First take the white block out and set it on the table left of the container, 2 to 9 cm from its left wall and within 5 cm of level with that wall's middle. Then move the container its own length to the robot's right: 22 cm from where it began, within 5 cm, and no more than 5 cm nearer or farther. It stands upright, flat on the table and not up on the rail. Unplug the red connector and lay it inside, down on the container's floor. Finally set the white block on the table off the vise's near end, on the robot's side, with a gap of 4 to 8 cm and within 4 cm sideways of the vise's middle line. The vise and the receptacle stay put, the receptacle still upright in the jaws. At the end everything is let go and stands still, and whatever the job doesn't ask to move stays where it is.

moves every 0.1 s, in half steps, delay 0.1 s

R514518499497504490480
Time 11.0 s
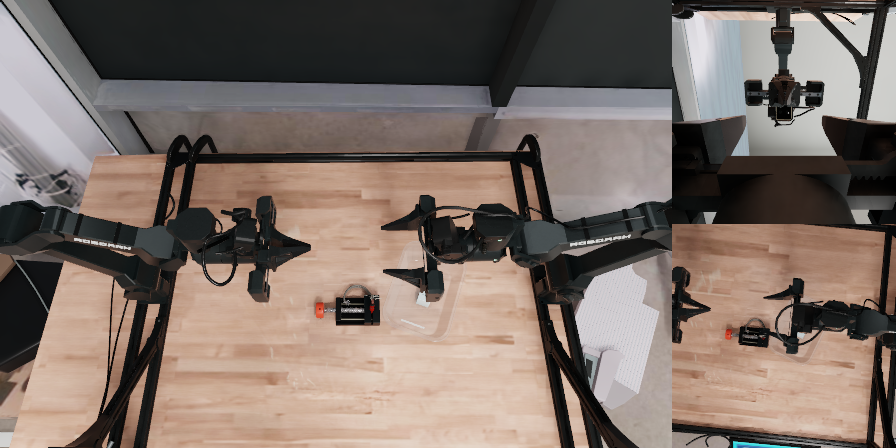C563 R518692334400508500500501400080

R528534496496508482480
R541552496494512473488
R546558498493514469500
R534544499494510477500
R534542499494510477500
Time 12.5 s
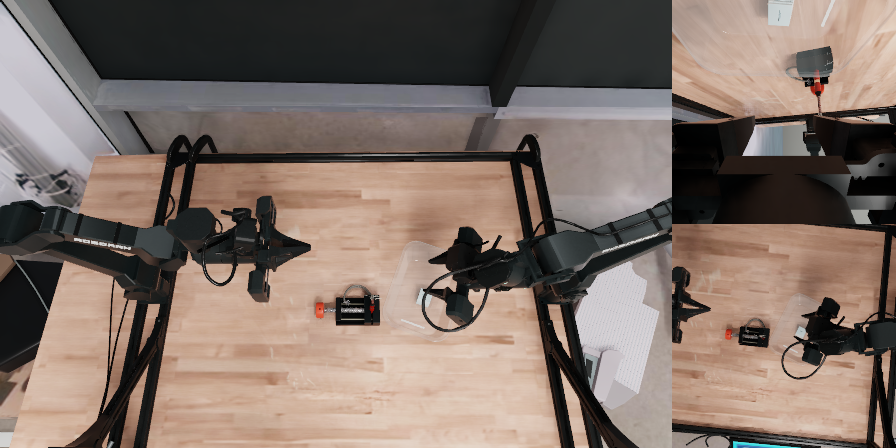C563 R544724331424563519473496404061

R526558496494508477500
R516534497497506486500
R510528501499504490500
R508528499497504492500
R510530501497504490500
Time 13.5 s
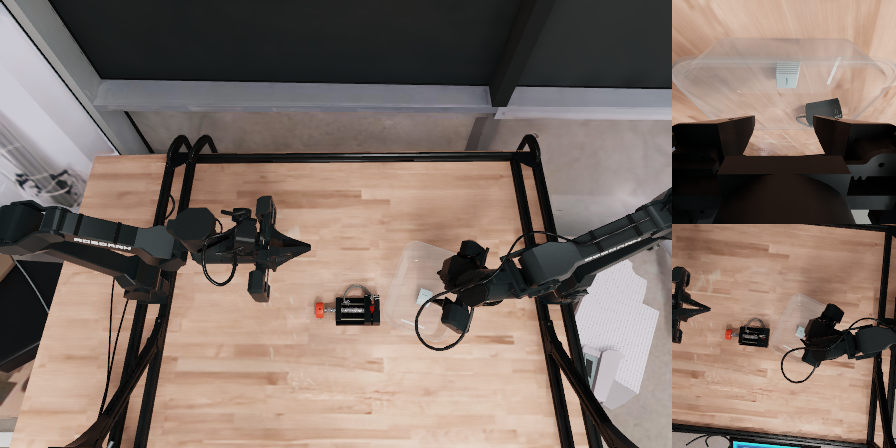C563 R550739331440577521465499406061

R506516501501502494500
R504512500
R502506498
hold
hold
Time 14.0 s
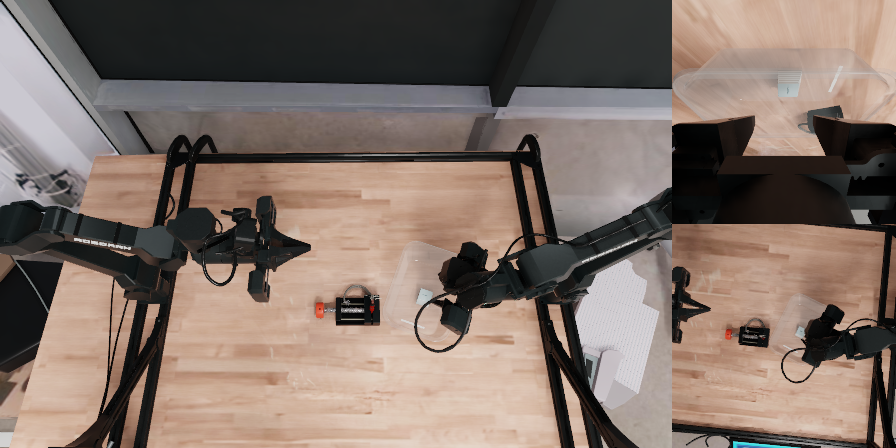C563 R551741330442579522464499407061

hold
hold
R498506502495500488500
R494508499492496479500
R492514497488494471500
R490518495489492465500
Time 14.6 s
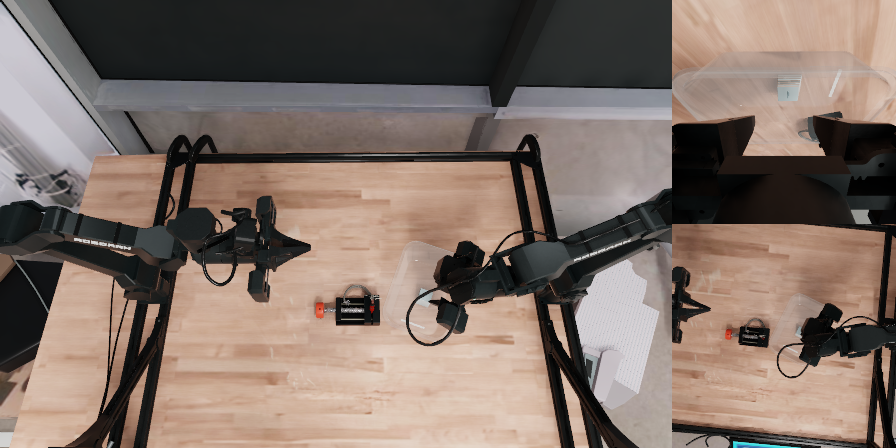C563 R550742331448583519463499407061

R488524497489492463500
R486530497487492463500
R488534499490494475500
R492532499495498490500
R494526499
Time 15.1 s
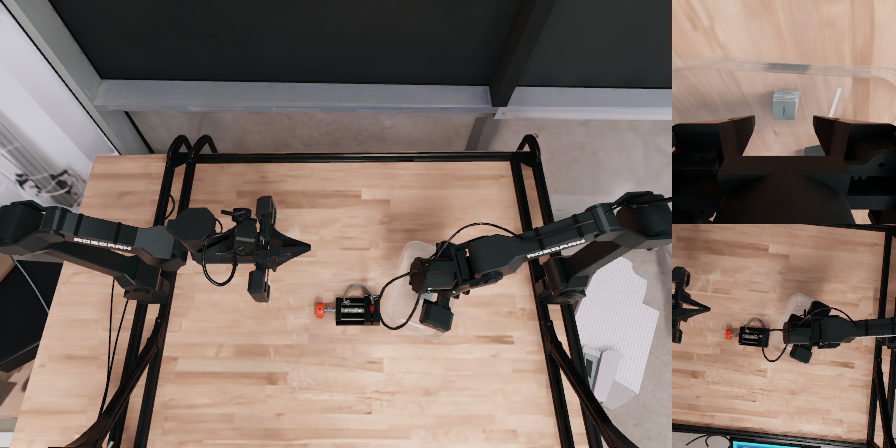C563 R547750330474596508469500405061

R496522500500498498500
R494516499500498496500
R496514500
R496512500
R498512500498500500500
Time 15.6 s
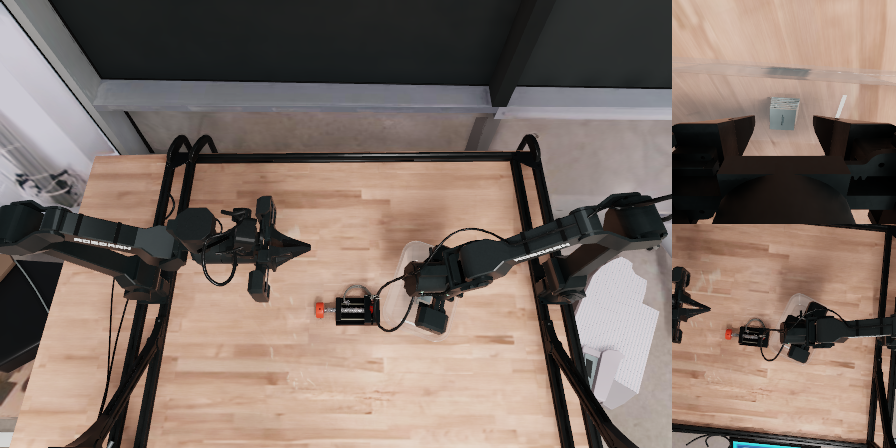C563 R546755330476597508469500405061

R498512500
R498512500498500498500
R498506500
hold
hold
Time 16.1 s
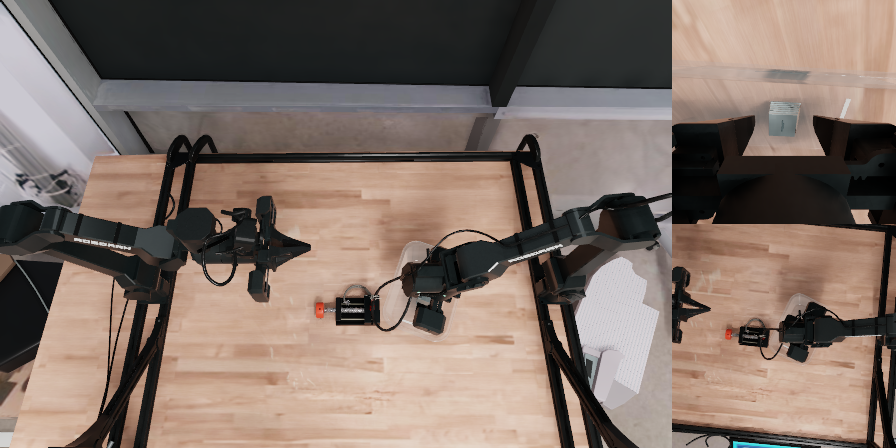C563 R546757330477597507469500405061

hold
R498500500500498500460
R498500500500498500460
R500500500500500500460
R500498500500500500471
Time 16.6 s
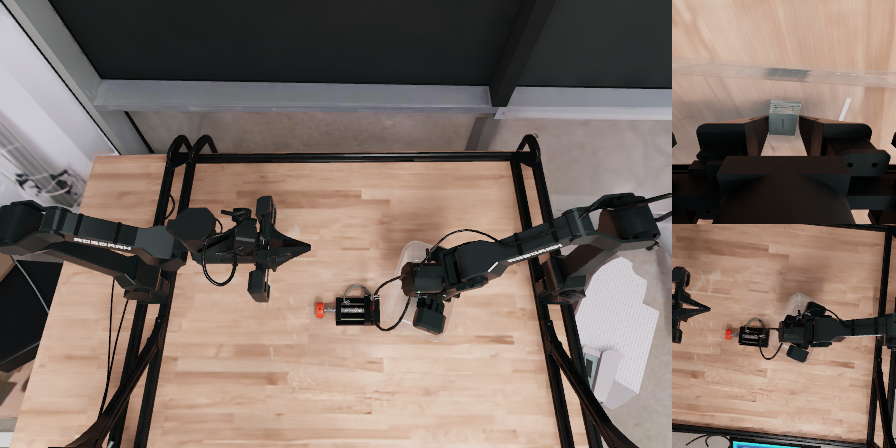C563 R546757331477597507470500405030

R500500498500500500471
R498500500500500500471
R499472494
R499446488
R496420474
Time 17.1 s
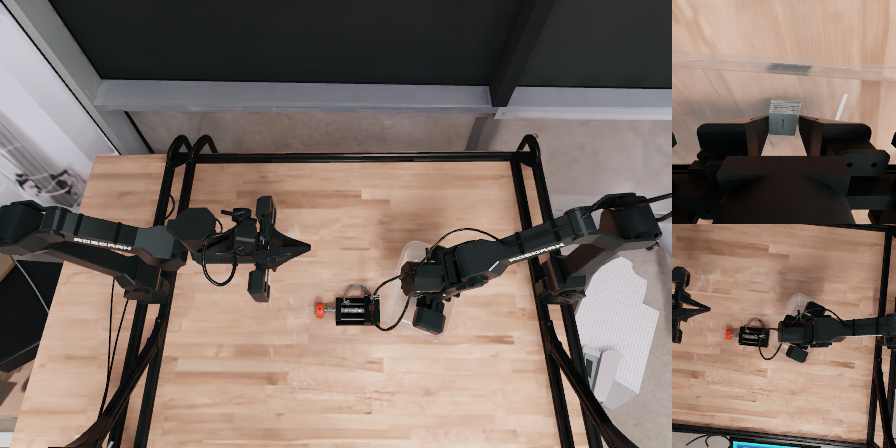C563 R546754330477597507470500405030

R494412459500502500490
R487426447
R485452440498504500490
R485466440
R483480438
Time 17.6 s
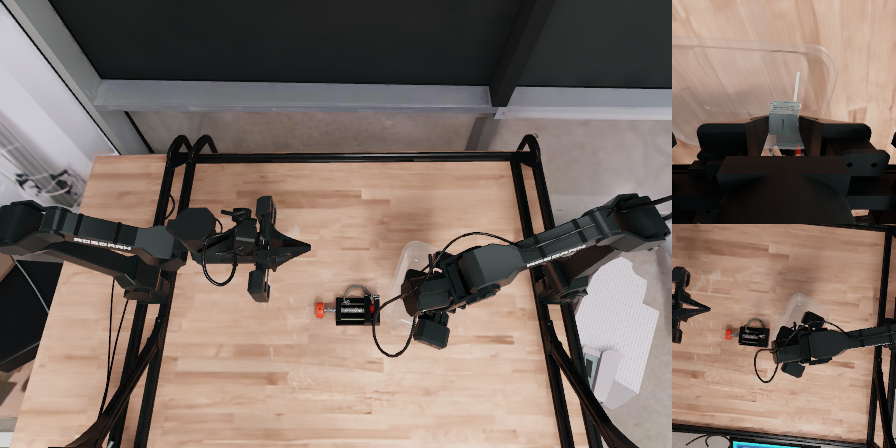C563 R543737318477597507468499405030

R480490434500504500490
R480494432
R482506434
R480516434500504500490
R481522438
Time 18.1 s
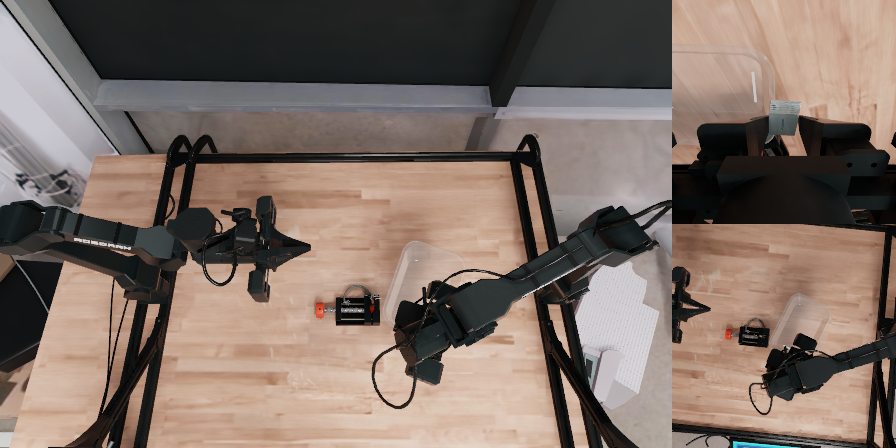C563 R538735303478597507466499406029

R484538450
R489554467
R492556477
R495540484
R497532490
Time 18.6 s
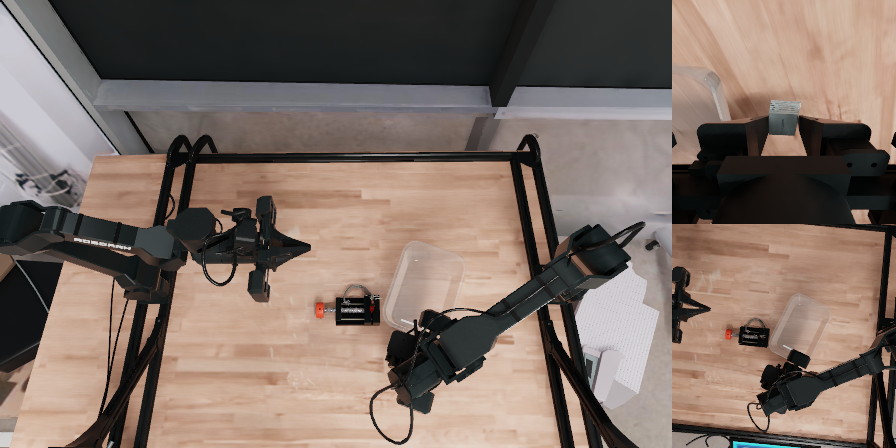C563 R535747292478597508465500406029

R498530496
R500528498
R500522498
R498516498
R498514500
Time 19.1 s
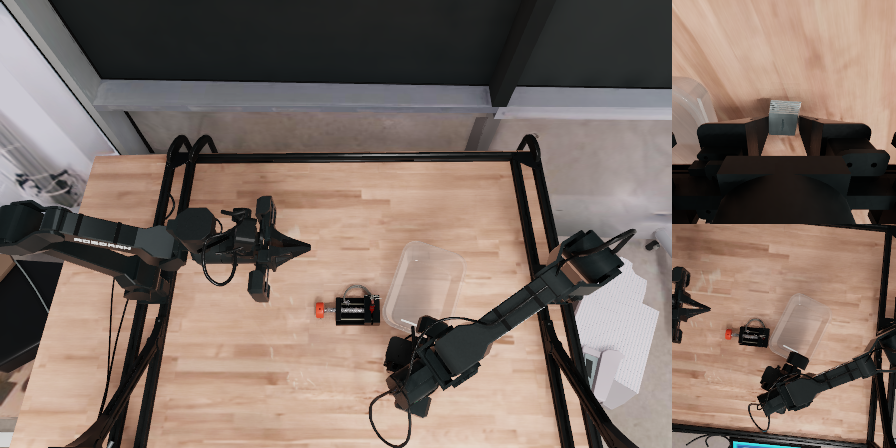C563 R535753291478597508465500406029

R500514498
R502516500
R500514500
R500512498
R498506498
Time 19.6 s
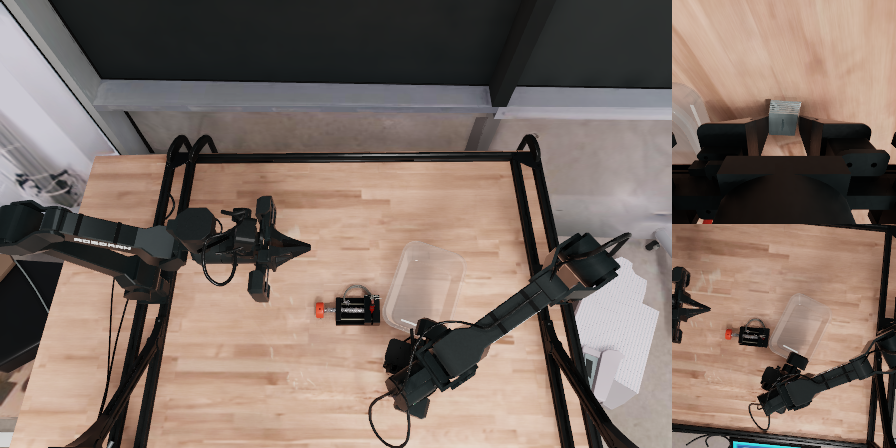C563 R535756291478597508465500406029

hold
hold
hold
R502500500498502500522
R502502500500500500522
R502500500500500500520
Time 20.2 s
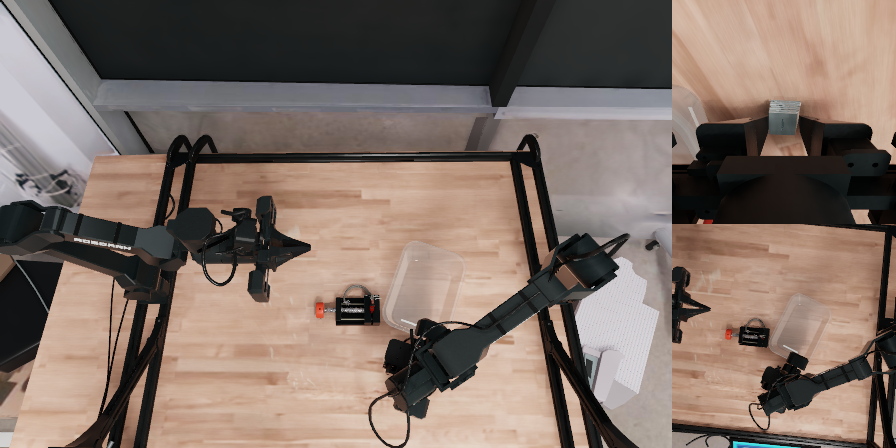C563 R535757291478597508465500406031

hold
hold
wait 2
R498474502503500510500
R498452502508500519500
R499434510512500529500
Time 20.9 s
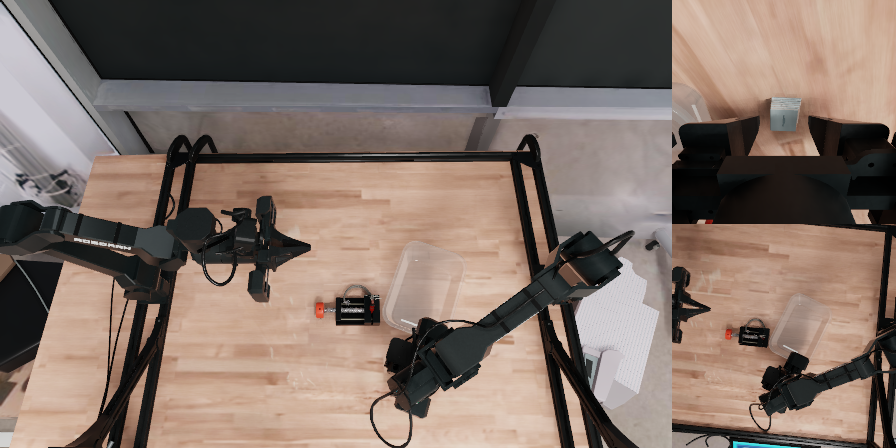C563 R535756291476597508465499407051

R502428520513500533500
R504434528513502533500
R503444530511502531500
R500470518506502519500
R499492506503500506500
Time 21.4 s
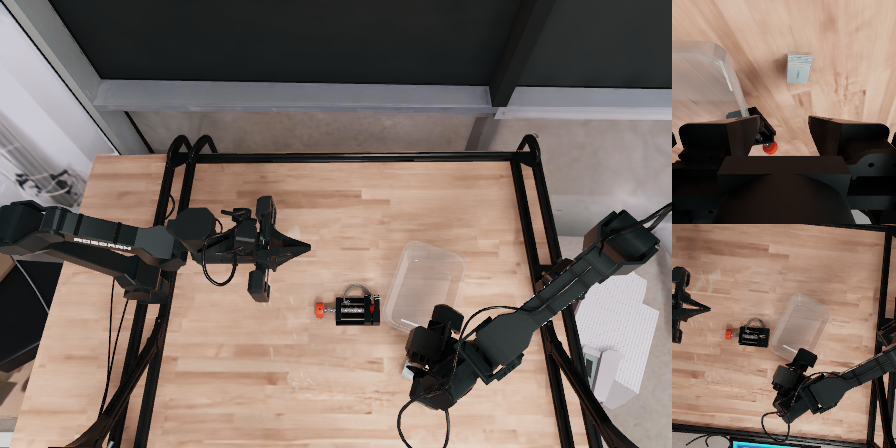C563 R535739296450585519464499407051

hold
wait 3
R502500520504500504500
R505500539505500510500
R504510551507500515500
R502516548505500516500
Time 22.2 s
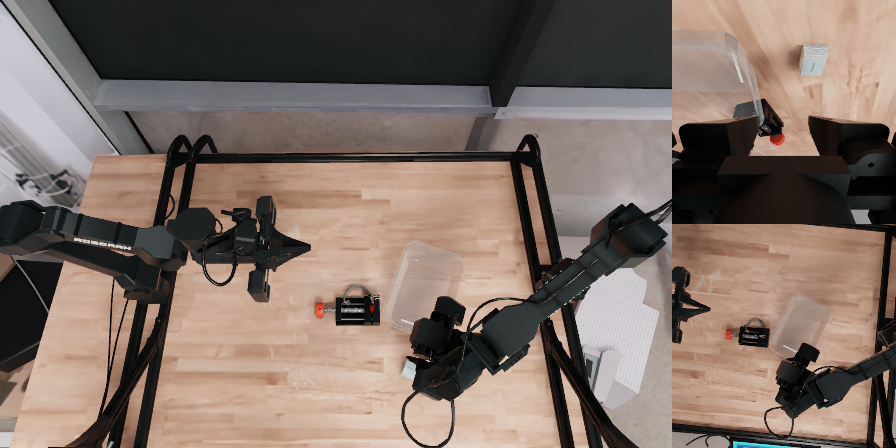C563 R535738300446582521465500407051

R502518540505500512500
R502512526503500508500
R501516514
R500520504
R500520502
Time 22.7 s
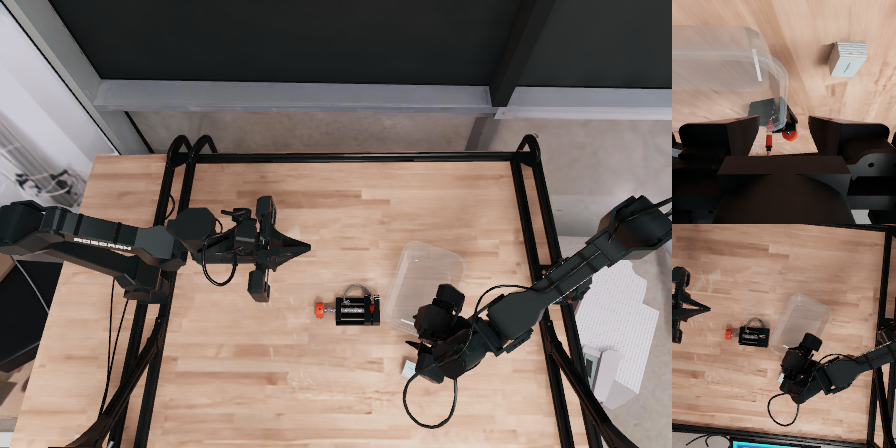C563 R535742308439576523465500406051

R500516502
R500514500
R500512500
R500512500500500502500
R500512502
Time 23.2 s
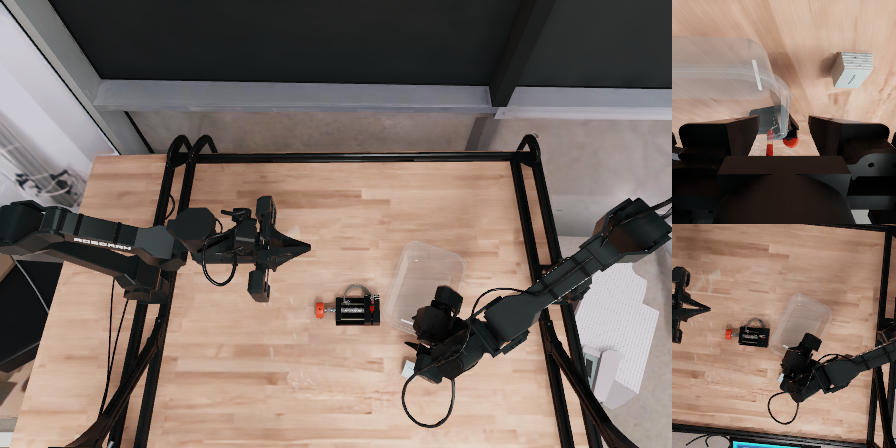C563 R535746309438575523465500406051

R500512500
R500506500
hold
hold
hold
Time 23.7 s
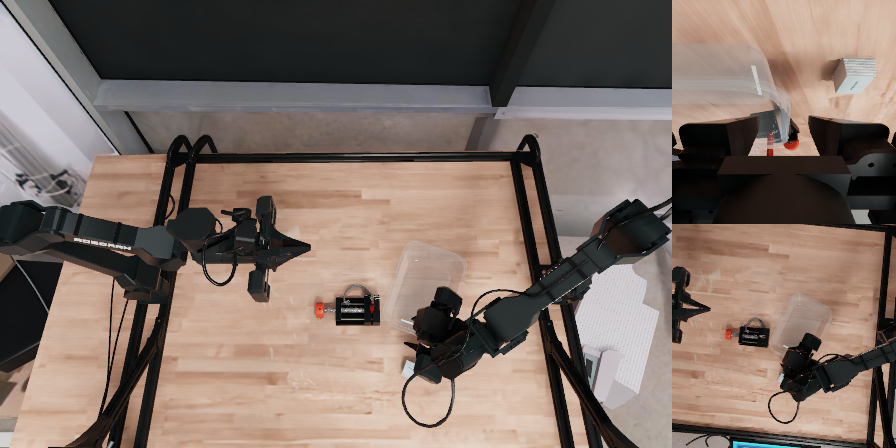C563 R535748309438575523465499406051

R500500500502500500460
R498498500500500500460
R500498500500500500461
R500500500500500500481
R500502500500500500489
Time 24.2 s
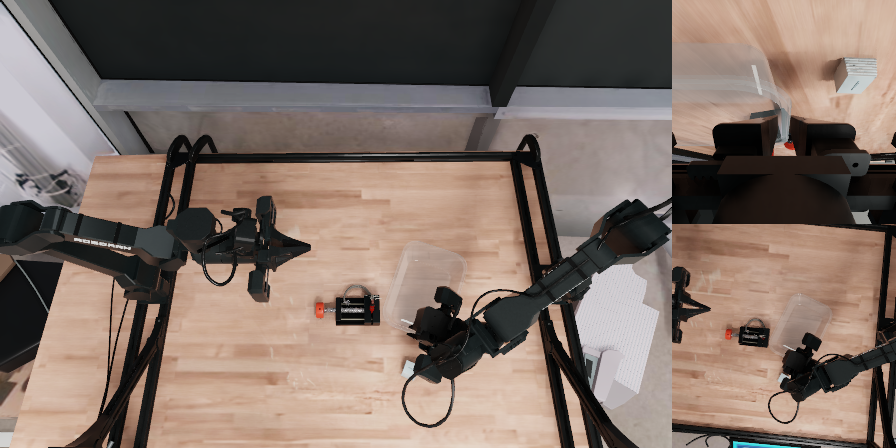C563 R535748309438575523465500406011

R500500500500500500489
R500500500500500500489
R501500530
R501500560
R501502552
R502502548
R503502558500500498490
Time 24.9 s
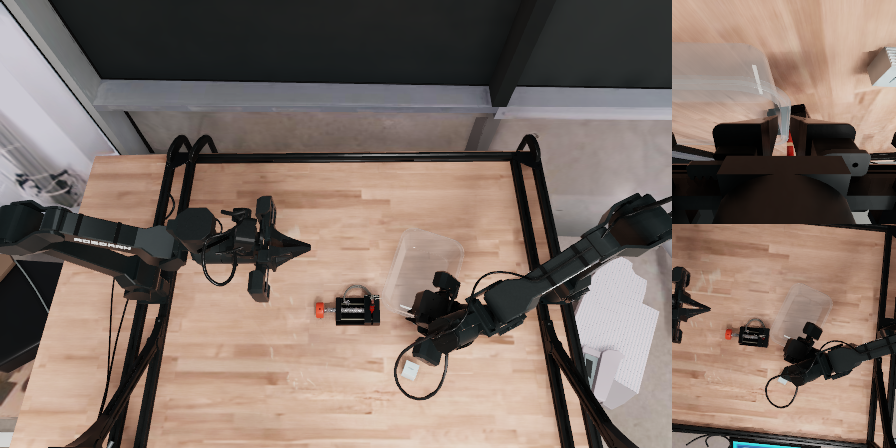C563 R535747317438575524465500406011

R502500574
R502502550
R501502552
R501500562502500500490
R502502574
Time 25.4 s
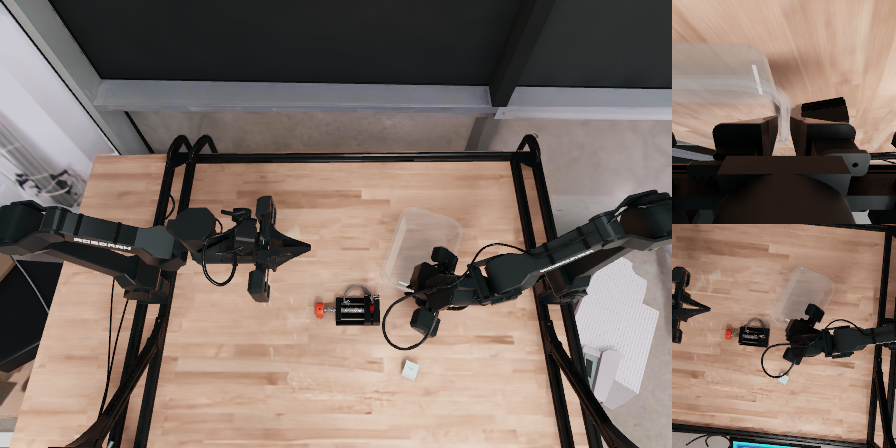C563 R536747333438575524464500407011

R502500550
R502500550
R501500560
R502502568
R502502550
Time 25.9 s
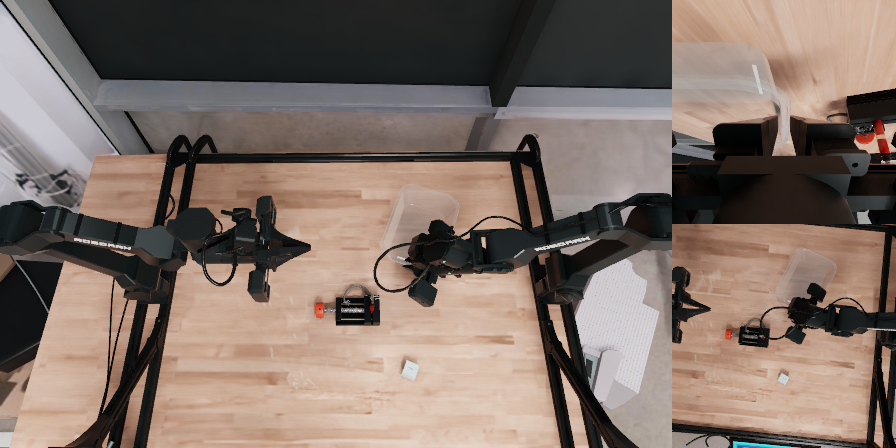C563 R536747349438575524464500407011

R503502538
R501504534
R501502532
R500502524
R500500518
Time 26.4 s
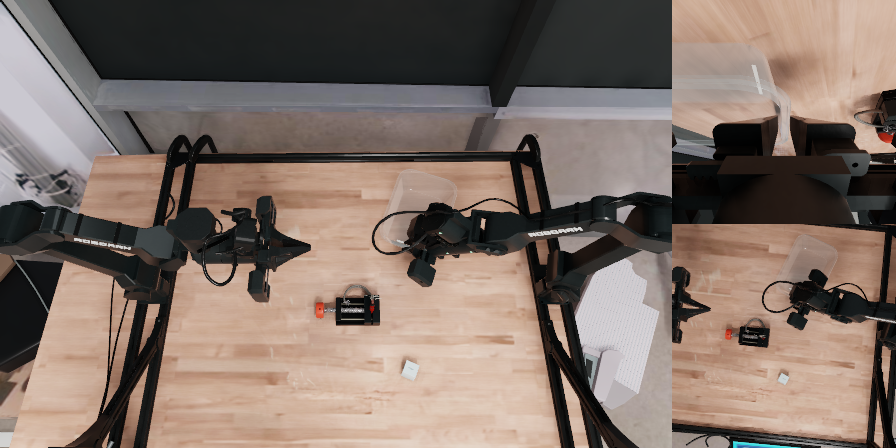C563 R536747358438575524464500407011

R501502514
R501502512
R501502512502500500490
R499502510
R501502512
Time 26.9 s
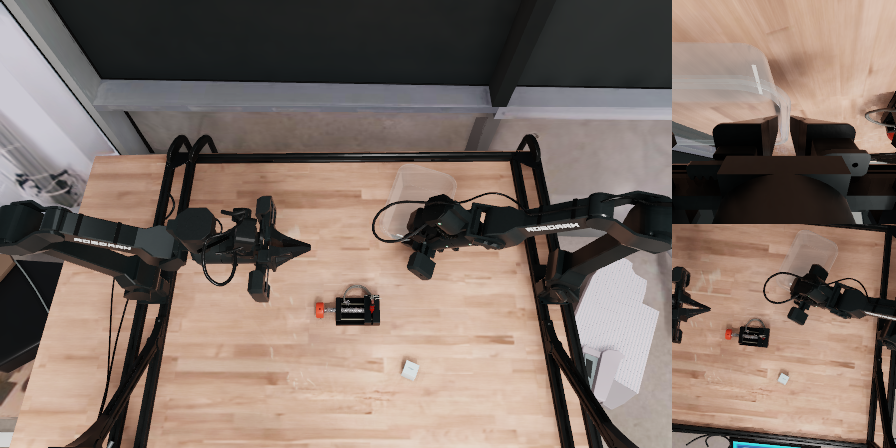C563 R536748362438575524465501406011

R501502510
R500502504
hold
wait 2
R500500498498500500531
R502500500498500500531
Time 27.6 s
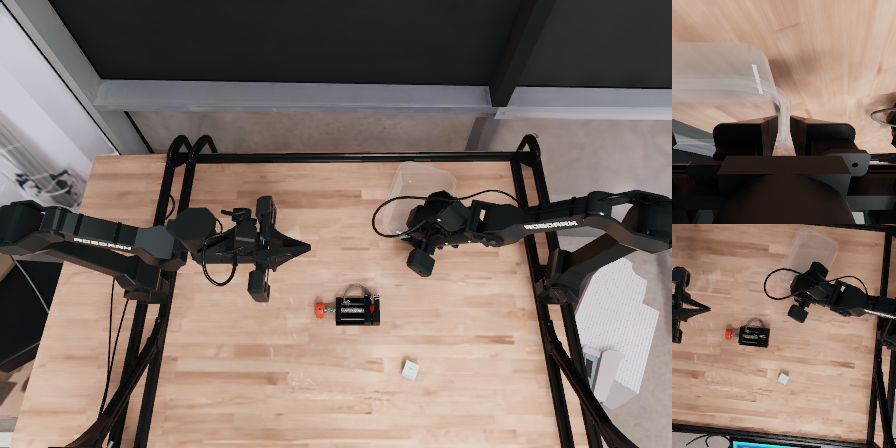C563 R536748364438574524464501407013

R502502500498500500525
R500500502500500500507
hold
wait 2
R504470498503494506500
R508444495505488512500
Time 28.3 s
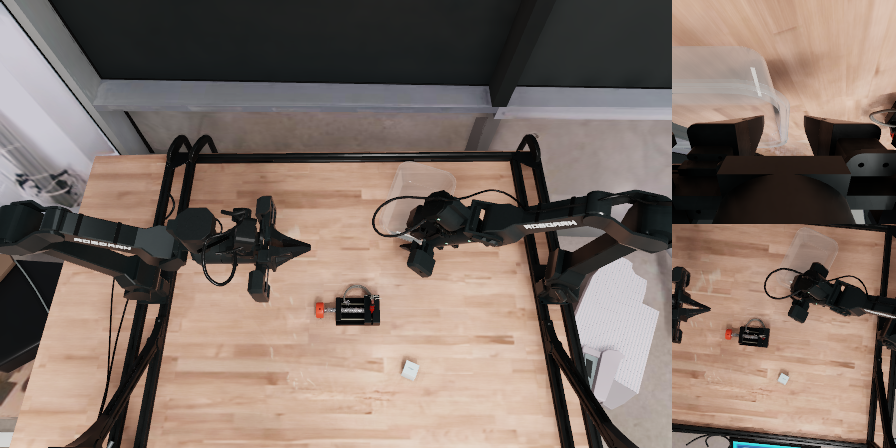C563 R537747364437575523465500406041

R508438473504480518500
R507444448504476522500
R500468432504476522500
R496488427502480520500
R494498435501482516500
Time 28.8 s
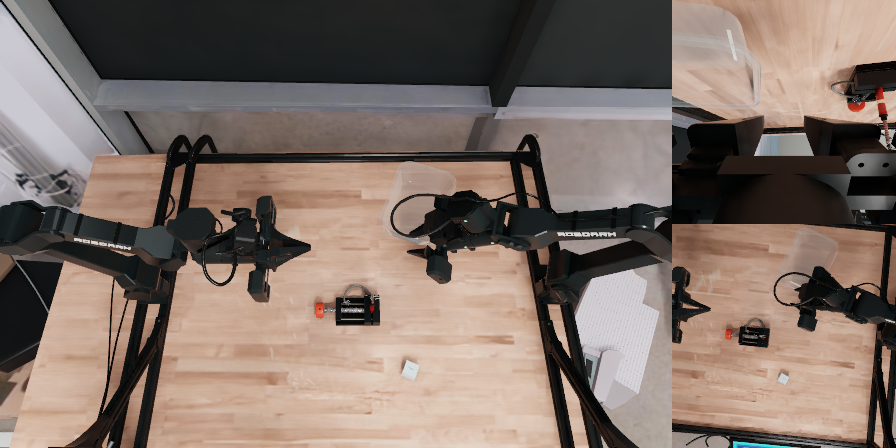C563 R537735353423562513482498402041

R494498435501484516500
R492496431502482518500
R494498433503484516500
R483500438503484516500
R476506436503482516500
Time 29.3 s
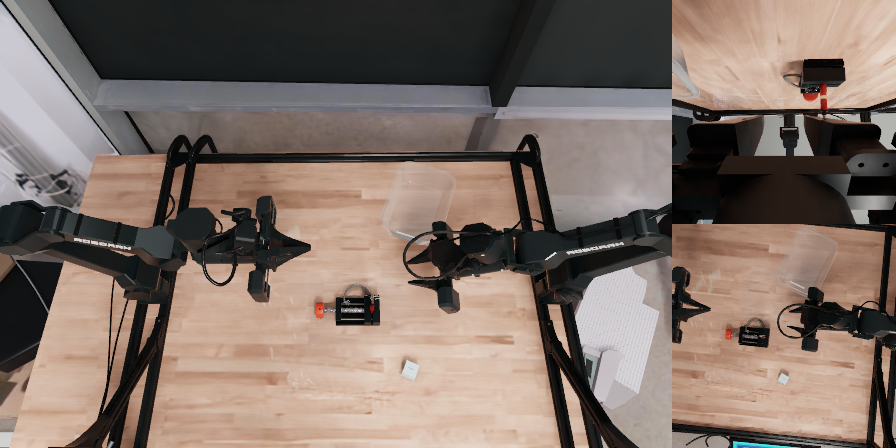C563 R535735336414550501498498400041

R475504440502484518500
R460510454503488514500
R449518467501492508500
R448514477499494508500
R463510483499494506500
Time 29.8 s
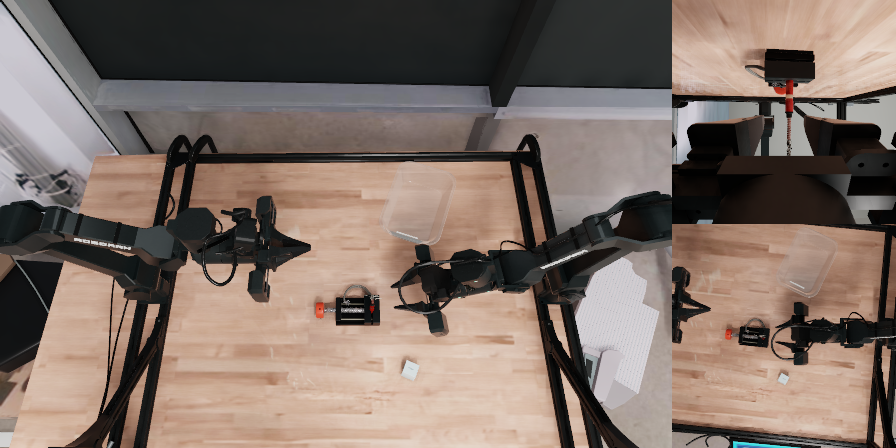C563 R526738325409541492509500400041

R469508491
R472508494
R474508496
R478506498
R482506498
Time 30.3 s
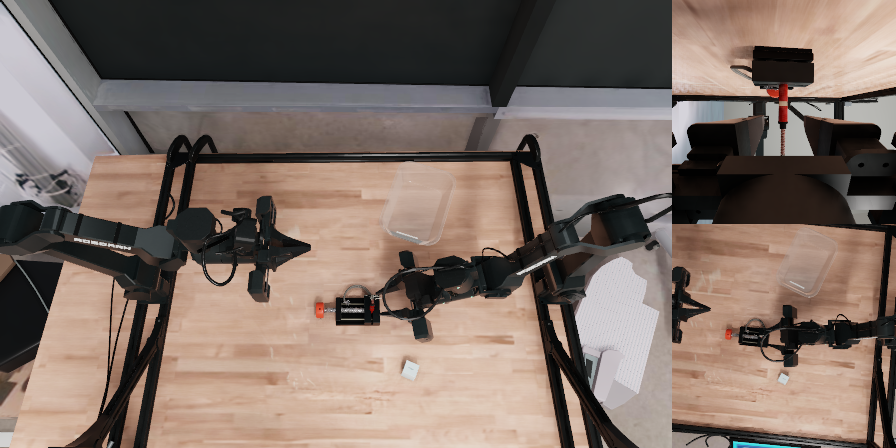C563 R518741322408539490511500401041

R488506499
R488502499
R488502497
R488502499
R490502499
